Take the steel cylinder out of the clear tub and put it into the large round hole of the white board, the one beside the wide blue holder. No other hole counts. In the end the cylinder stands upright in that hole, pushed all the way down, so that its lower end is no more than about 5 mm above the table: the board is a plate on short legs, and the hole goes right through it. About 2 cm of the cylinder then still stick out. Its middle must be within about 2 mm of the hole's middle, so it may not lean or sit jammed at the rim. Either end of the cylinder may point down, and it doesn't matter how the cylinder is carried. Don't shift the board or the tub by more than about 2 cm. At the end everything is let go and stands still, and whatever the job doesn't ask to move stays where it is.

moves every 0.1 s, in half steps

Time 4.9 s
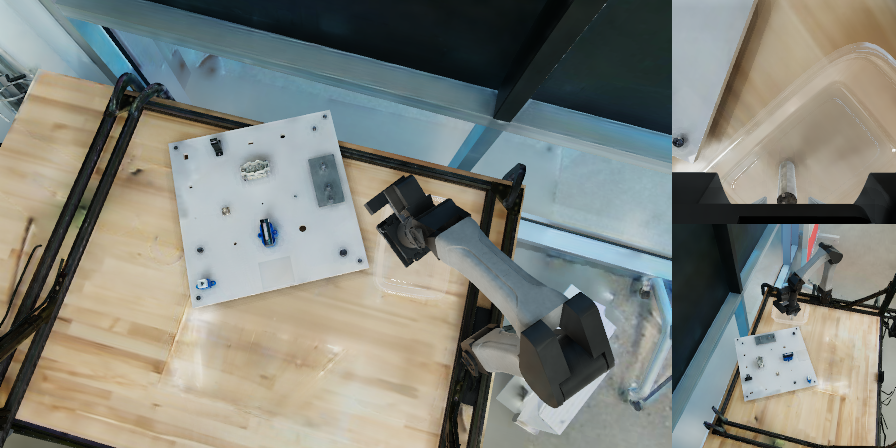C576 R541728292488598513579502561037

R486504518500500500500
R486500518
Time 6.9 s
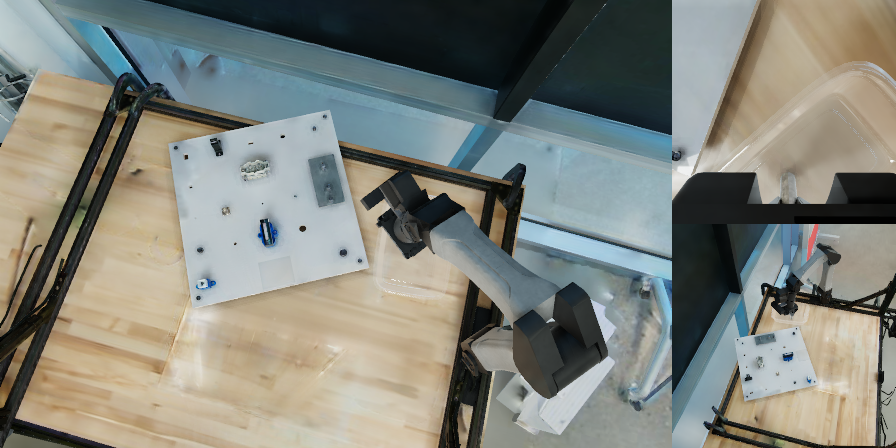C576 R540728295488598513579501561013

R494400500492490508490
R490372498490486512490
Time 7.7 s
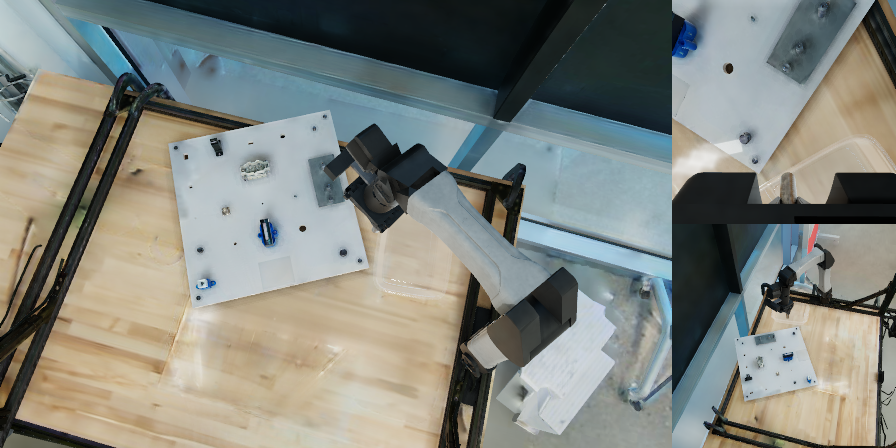C576 R521705301478597505569512571013

R418496505484490506490
R414494507486492508490
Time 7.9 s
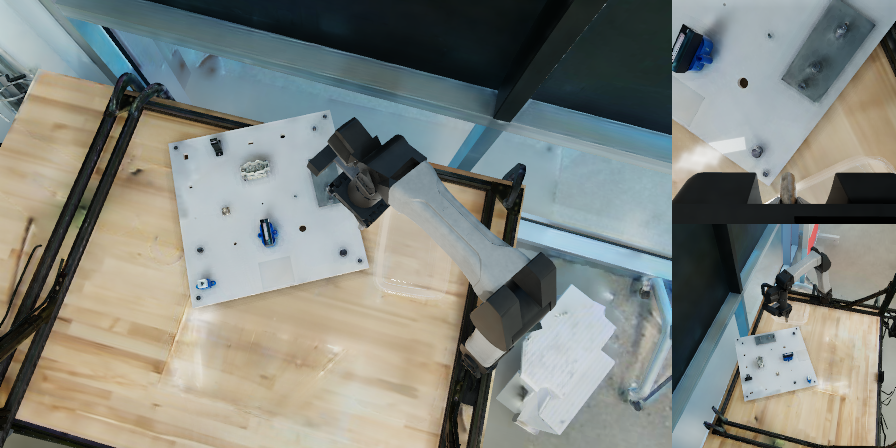C576 R513704303476597502567515573013

R416498507486492508490
R418500505484492508490
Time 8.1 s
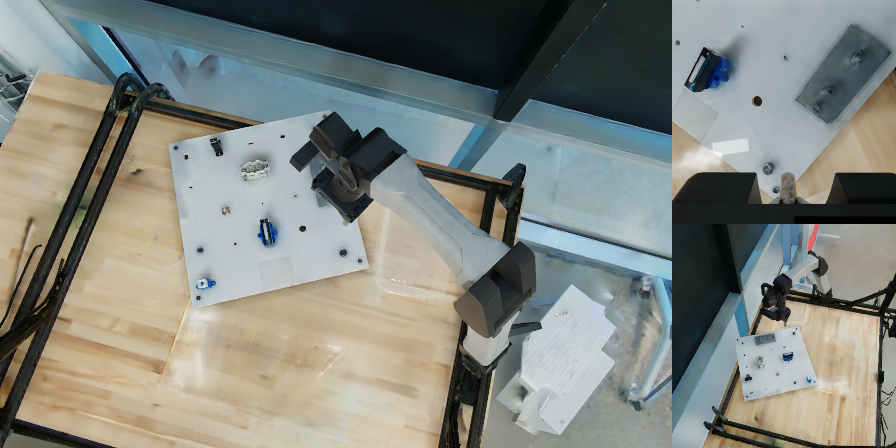C576 R506704305474597500564517574013

R420504505482492508490
R424514503482492506490
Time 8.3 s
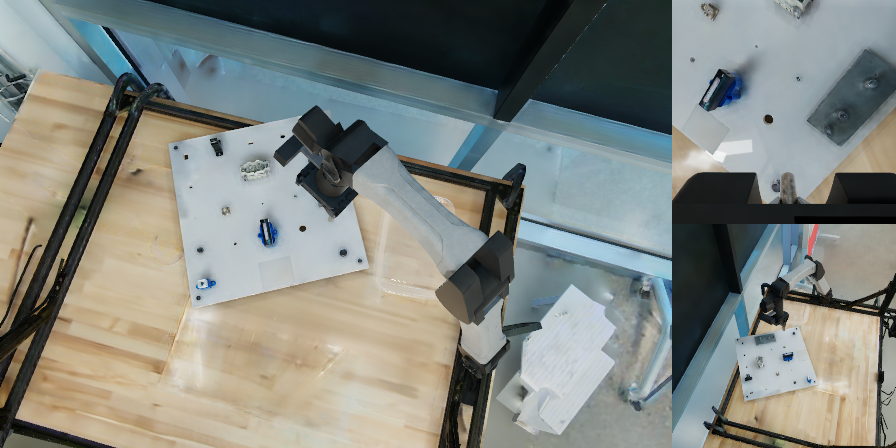C576 R499705307472596498562520576013

R436524499482492506490
R448528495484492504490
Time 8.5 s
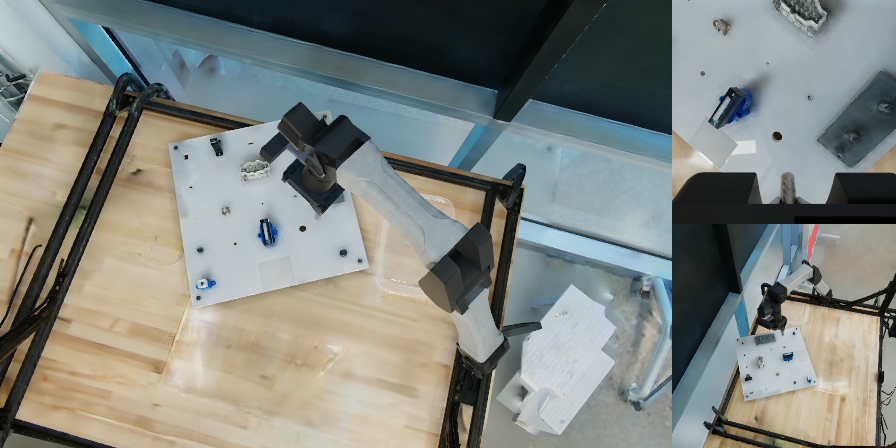C576 R493707309470595495560523576013

R460524492486494502490
R470516492488494502490
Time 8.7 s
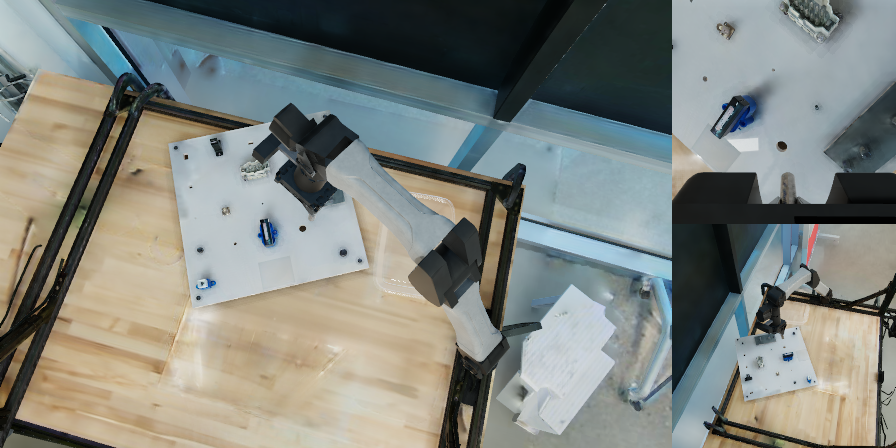C576 R490709309470595493559524577013

R478514492490496504490
R486516490490496504490
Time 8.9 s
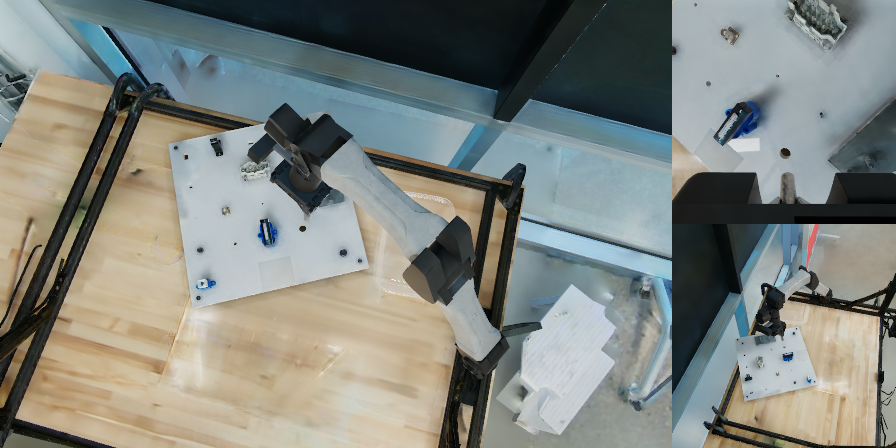C576 R488710309470595492558526577013

R490518490490496502490
R488522492490496502490
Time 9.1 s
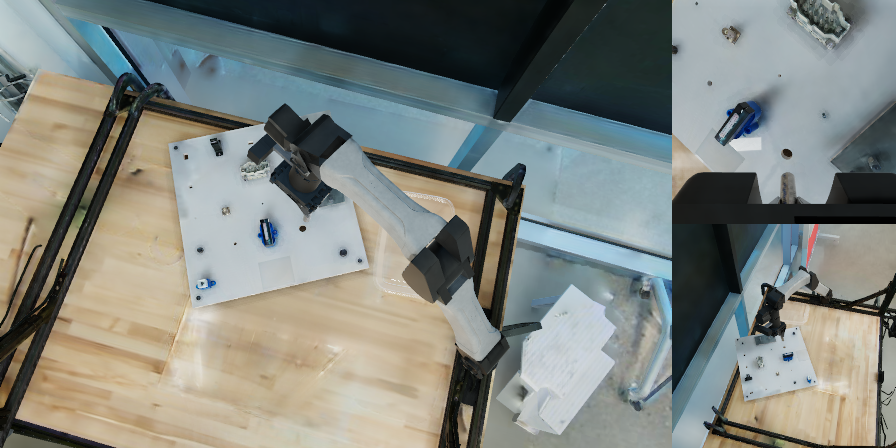C576 R488711309470595490558527577013

R486524494492496502490
R486522496494496504490
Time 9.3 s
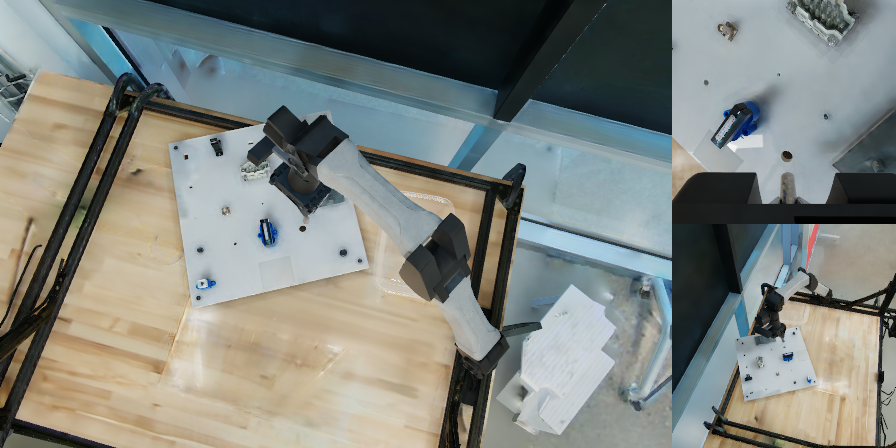C576 R487713309470595489558527577013

R484518498496494506490
R486514498496496506490
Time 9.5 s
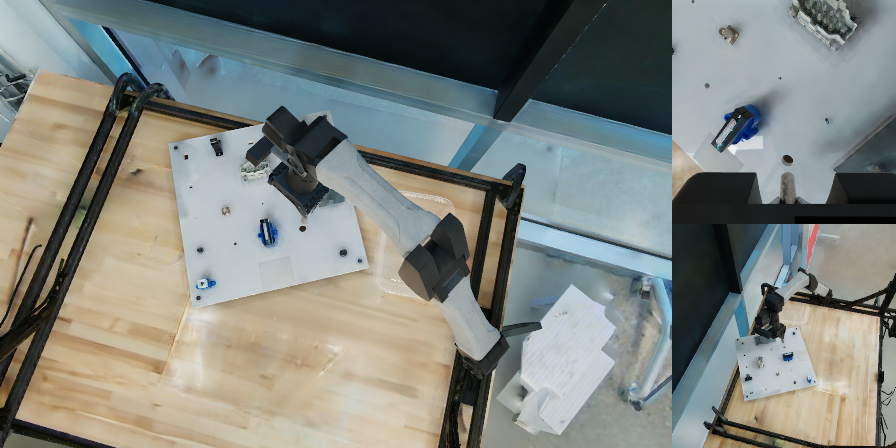C576 R486713309469595489558527577013

R490514496494496504490
R494512494494496502490
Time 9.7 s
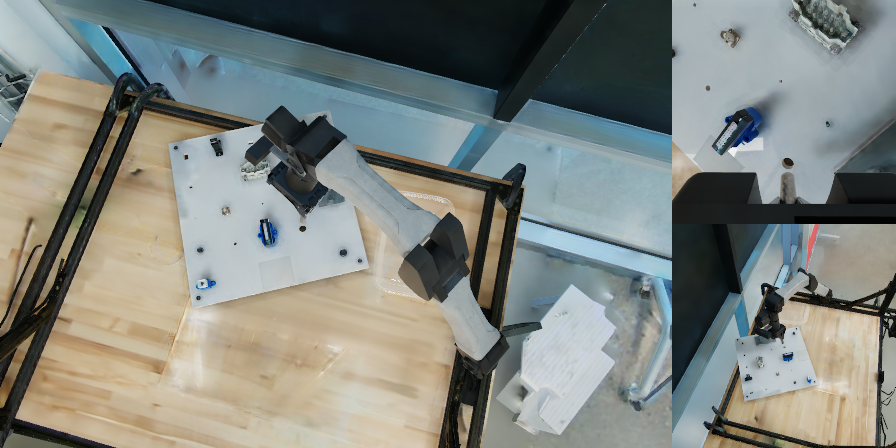C576 R486714309469594489557528577013

R496512494494496502490
R496508494494496502490
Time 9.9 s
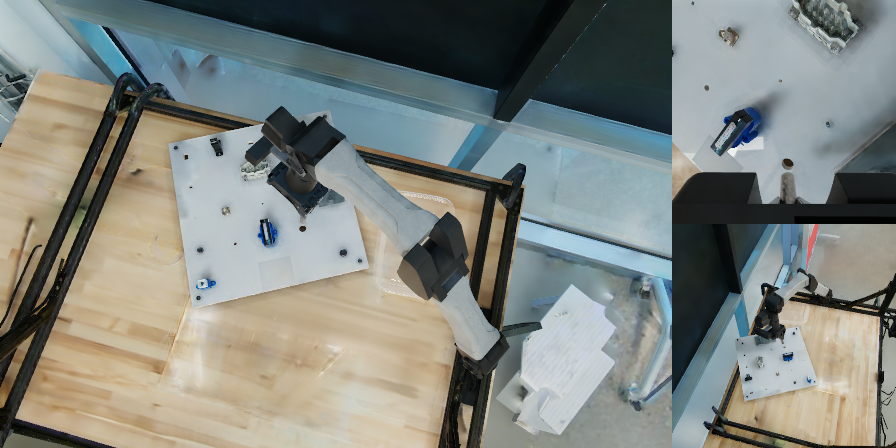C576 R486714309469594489557528577013

R496506494494496502490
R498506494496496502490
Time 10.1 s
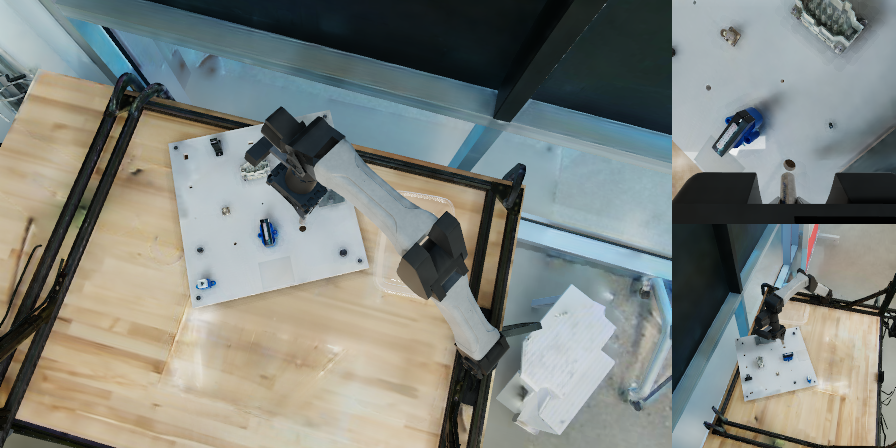C576 R485715309468594487557529577013

R500502496
hold
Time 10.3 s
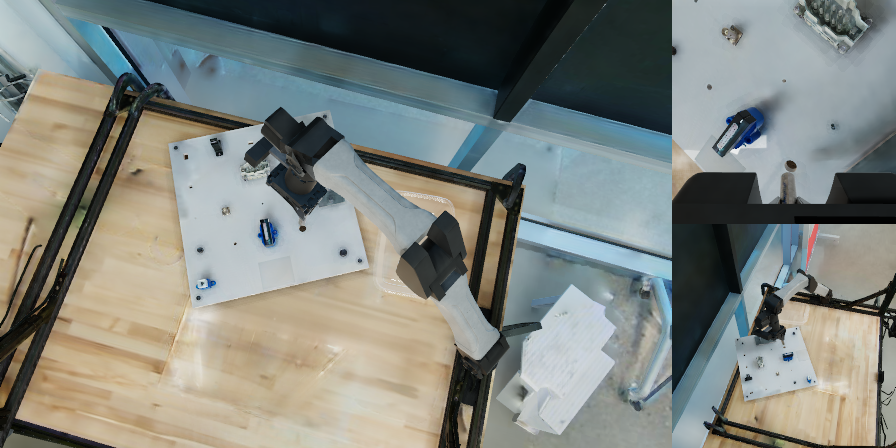C576 R485715309468594486556530577013

hold
hold
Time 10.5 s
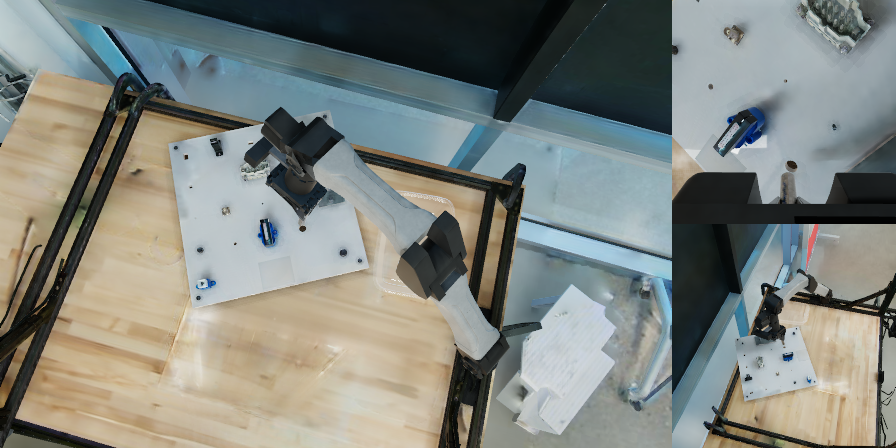C576 R485715308468594486556530577013

hold
R500508496
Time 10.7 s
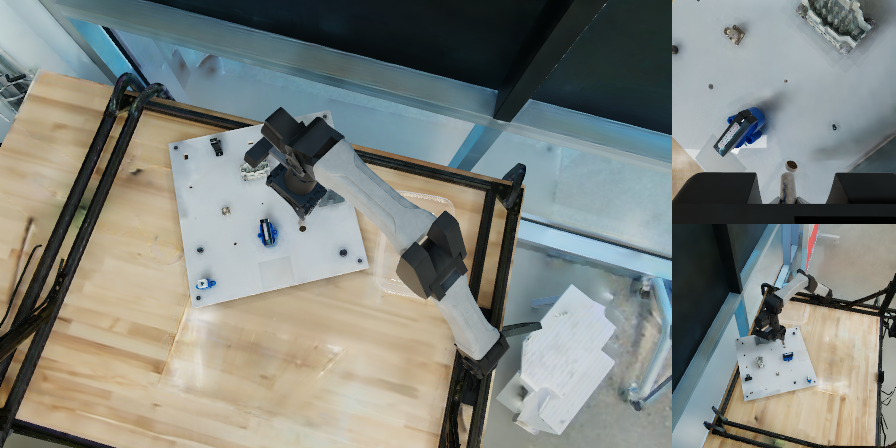C576 R485715308468594486556531577013

R500516492
R500520490
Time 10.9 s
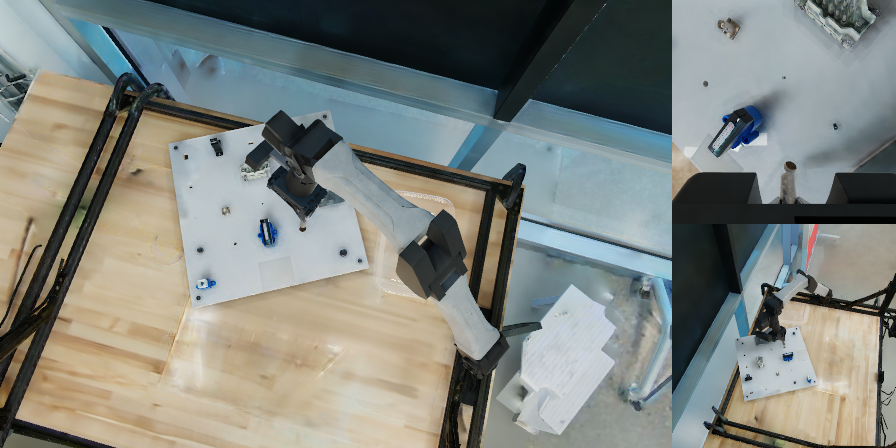C576 R486718307470594484556531577013

R496510492
R490496498506502506490
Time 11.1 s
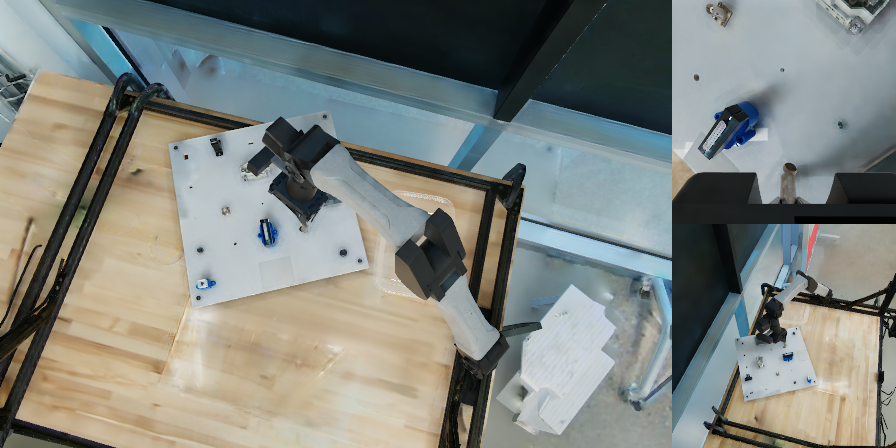C576 R486722306471594483556531577013

R490490504506502506490
R492490504506502506490
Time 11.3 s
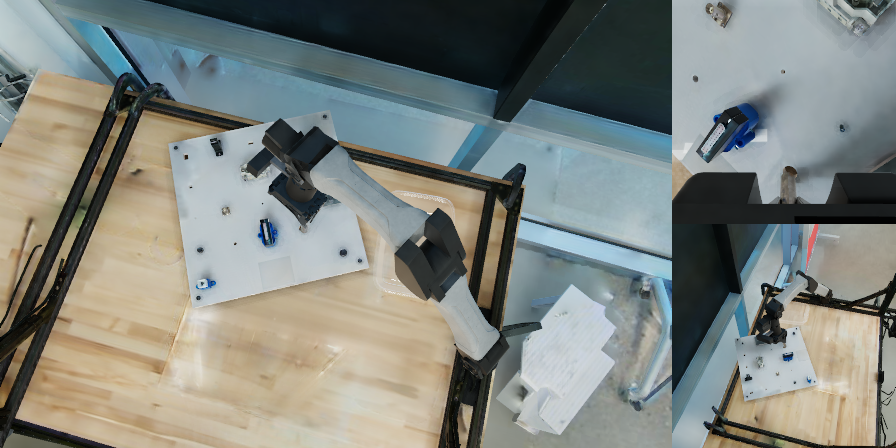C576 R486722306470594483556531577013

R492490504506502506490
R496490502506502504490
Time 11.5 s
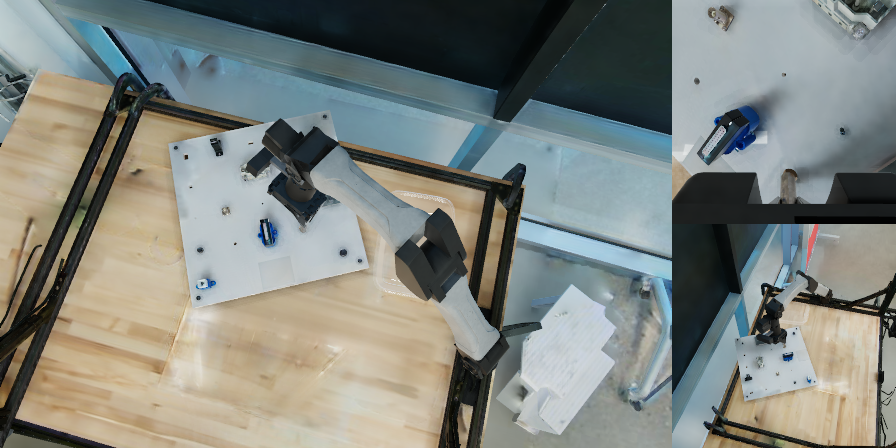C576 R485722307469594484555531577013

R498492502504502504490
R500490500
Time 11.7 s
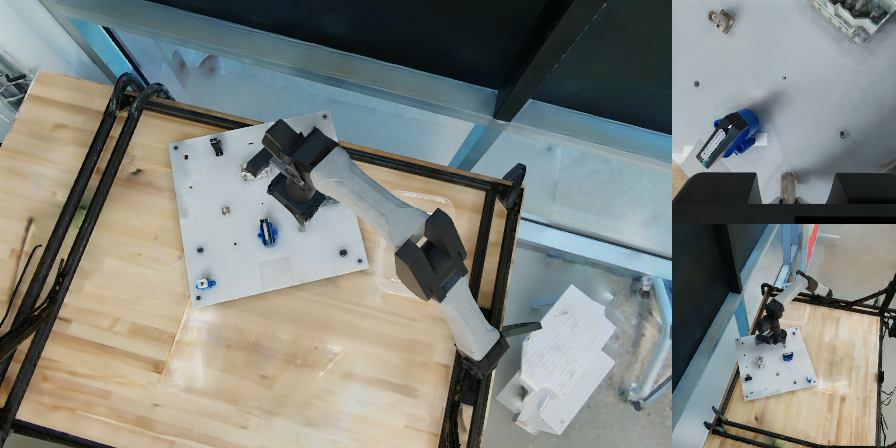C576 R485723307469594484555531578013

R502488498
R502486498
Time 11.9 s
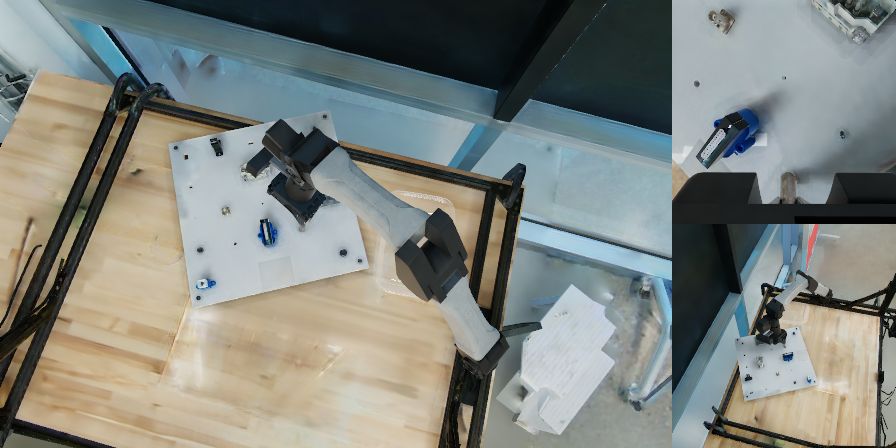C576 R485723307468594485555531578013

R502486500
R502486498
R502488498
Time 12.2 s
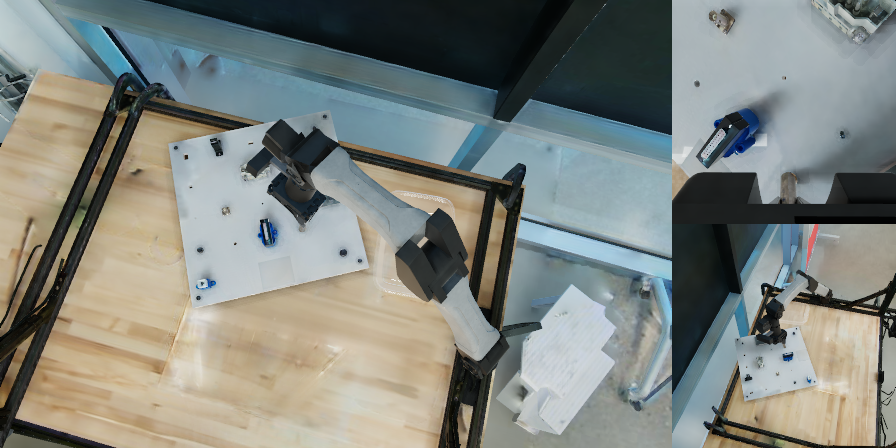C576 R485723307468594485555531578013

R502488500
R500490500
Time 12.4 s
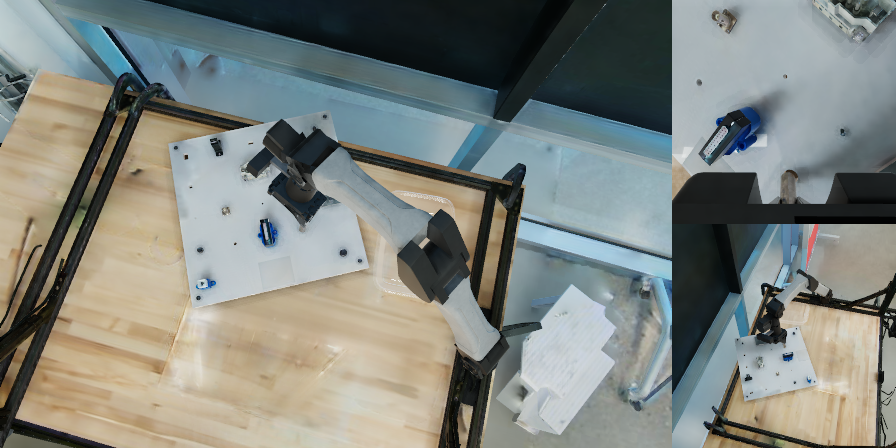C576 R485722307468594485555531578013

R500492502
R500496502
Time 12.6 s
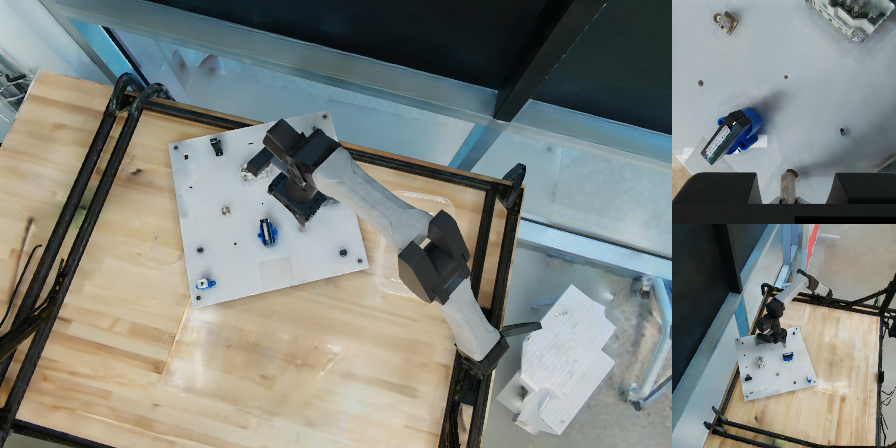C576 R485722307468593485555531577013

hold
hold
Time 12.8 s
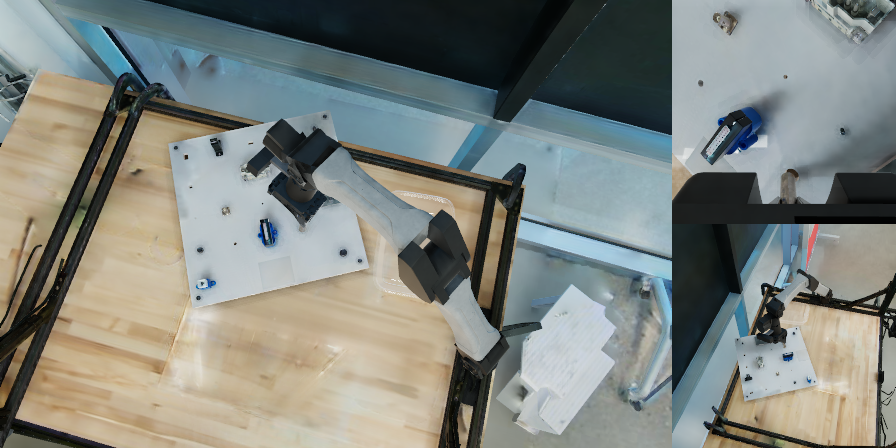C576 R485721306468593485555531577013

R500502502
R500508502
R500512502
R500516502
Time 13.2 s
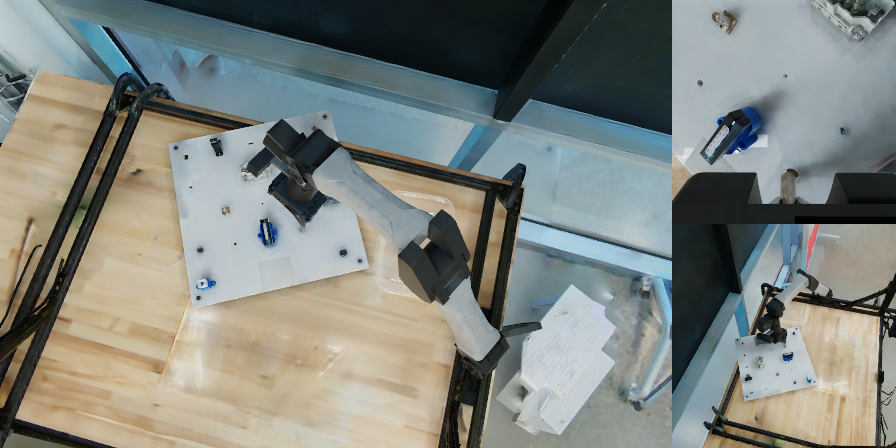C576 R485722306468594485555531577013

R500514502
R498510504
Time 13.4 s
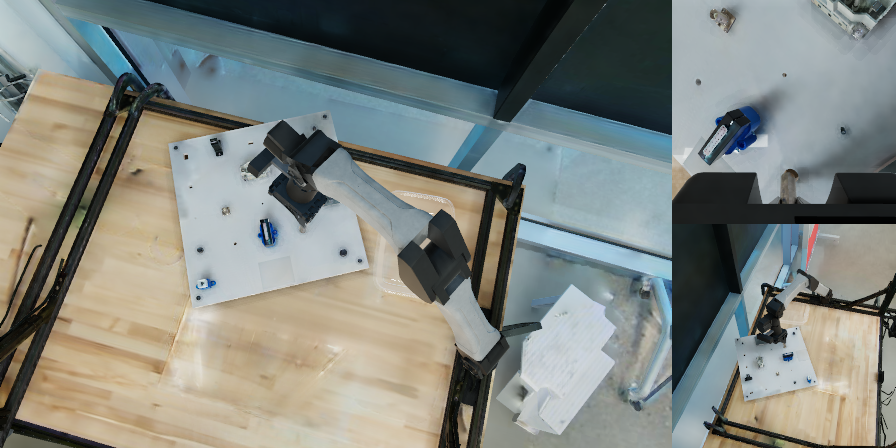C576 R485722306468594485555531577013

R498510504
R498510504
R498508504
R500508502
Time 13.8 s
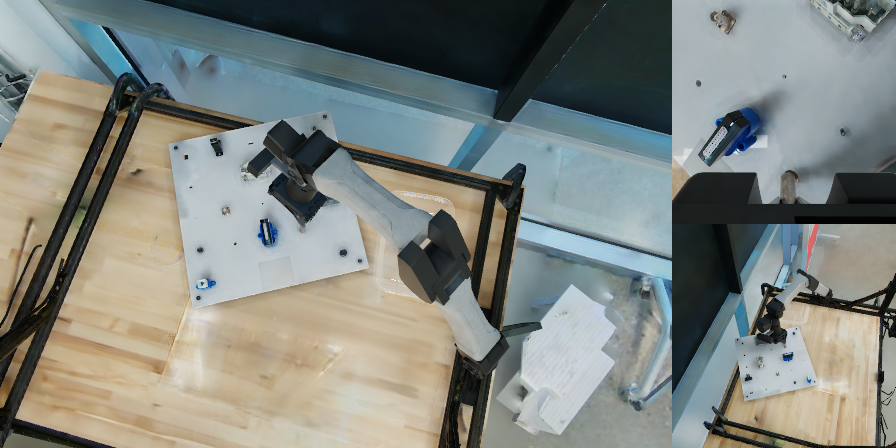C576 R485722306468593485555531577013

R500508502
R500508502
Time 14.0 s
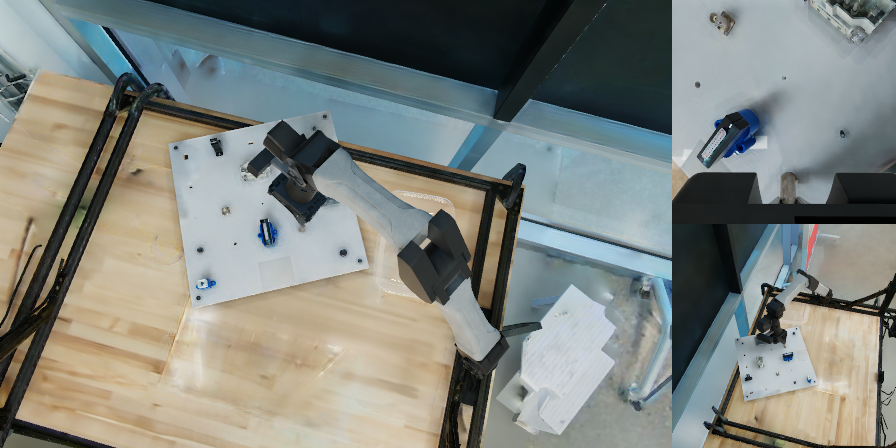C576 R485723307467593486555531577013

R502506500
R502506500
R502506500
R502504500
R502504500
R502504500
R502504500
R502504500
R502504500
R502504500
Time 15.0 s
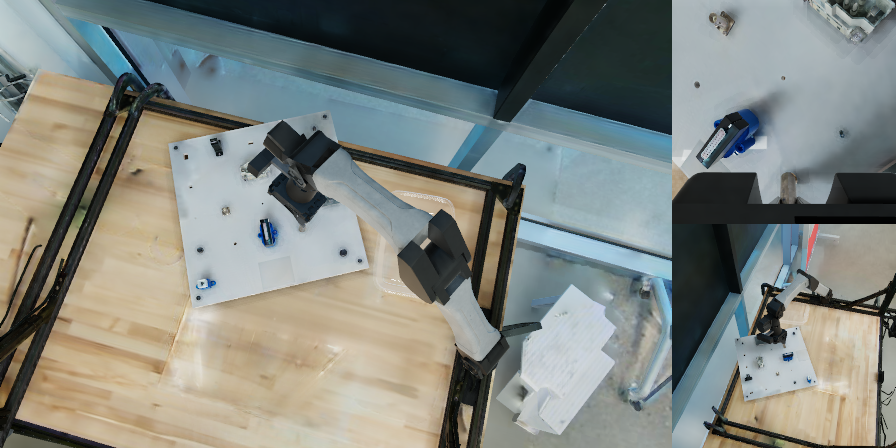C576 R485723307467594486555531577013

hold
hold
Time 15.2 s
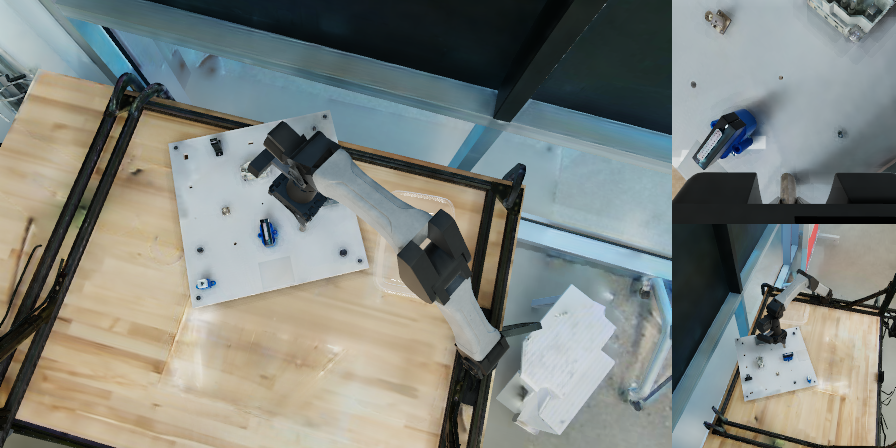C576 R485723307468594486556530577013

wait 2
R500500502504500496490
R502502506510500492490
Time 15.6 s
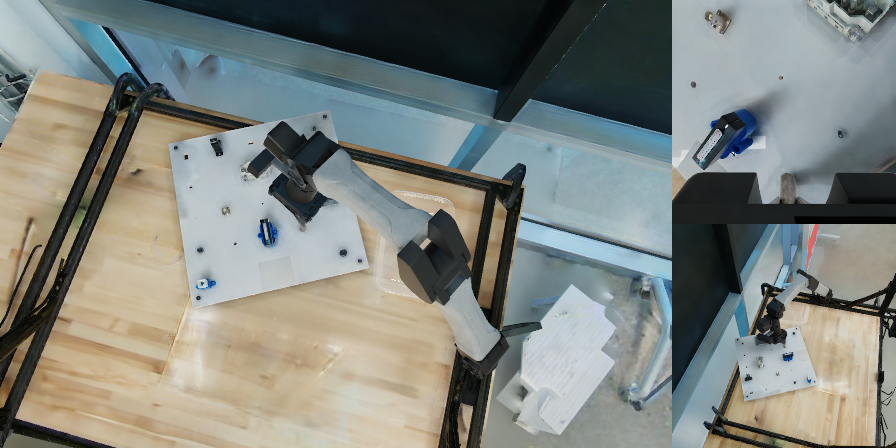C576 R485723307468594486556530577013

R502504504520500484490
R502504504528500480490
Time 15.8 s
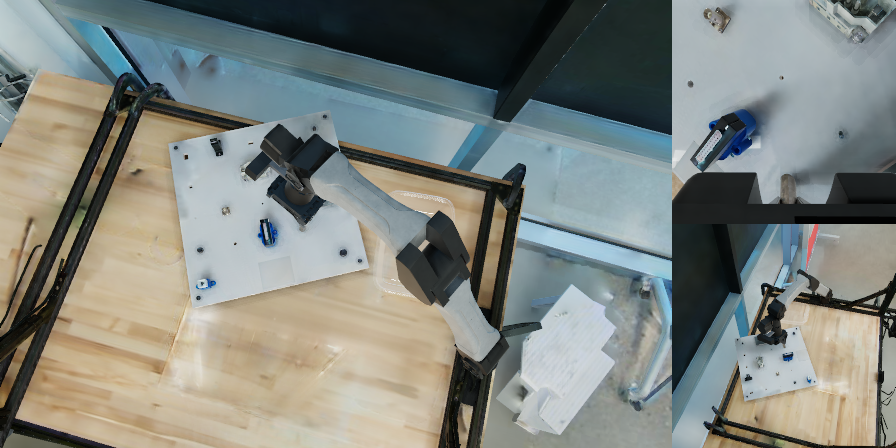C576 R485724307471595490556525579013

R500504502530502478490
R500506500530504480490
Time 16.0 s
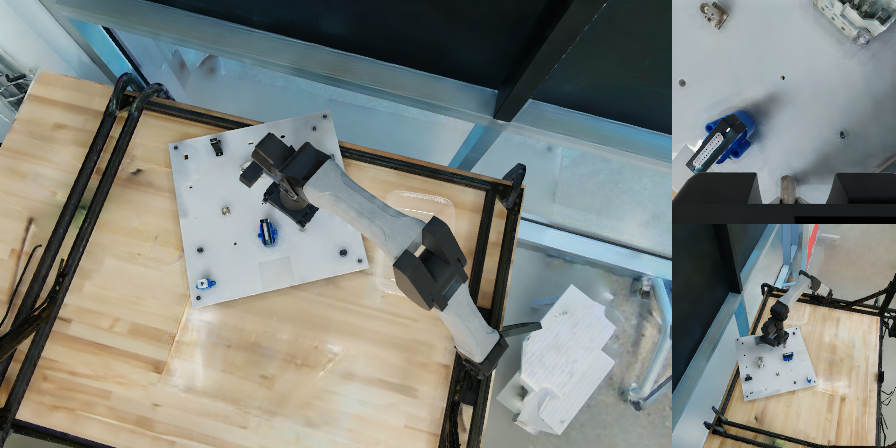C576 R484725306477597497556516581013

R500506500526504482490
R500506500524506484490
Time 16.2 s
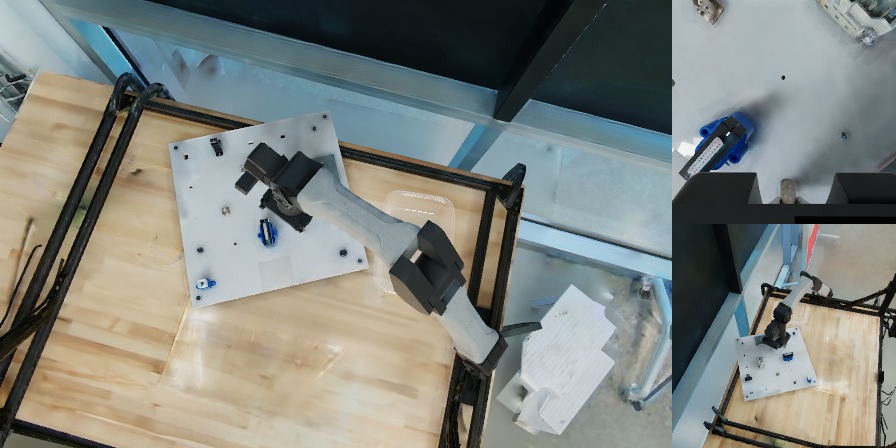C576 R484726306481598503556508582013

R500506500518506490490
R500510500512506494490
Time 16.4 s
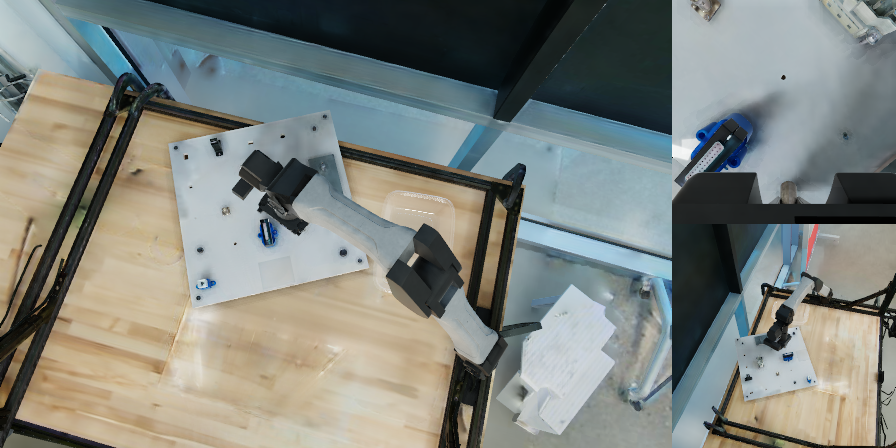C576 R484727305484599507557503582013

R500510500506504498490
R498508500
